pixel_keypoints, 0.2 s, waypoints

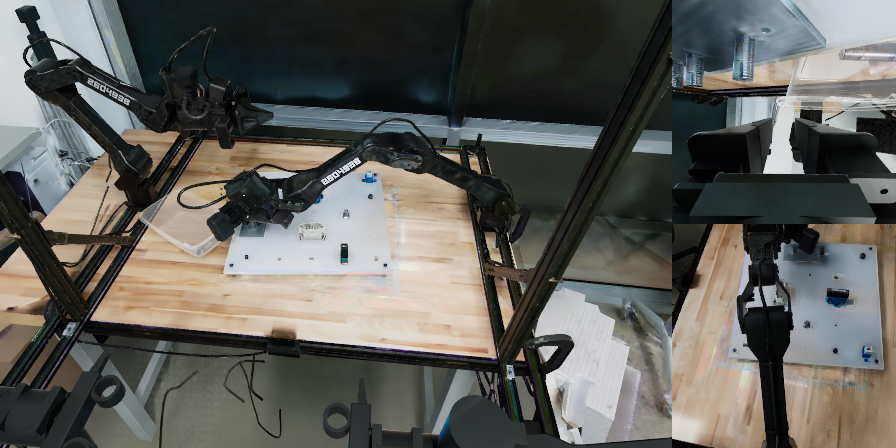R -268 -39 1036, -74 -7 67, -58 58 -57, 20. Camera 760, 0 -73 -68

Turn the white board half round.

R421479499396470497387481501
